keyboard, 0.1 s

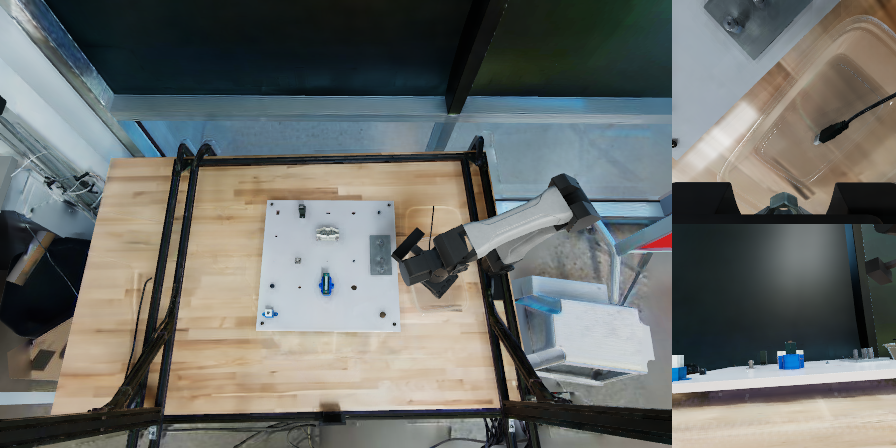R 256 980 226, -2 100 0, 69 1 73, 20. Camera 1078, -1 92 39, 100 1 0

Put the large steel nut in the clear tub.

> f12 e2 x20
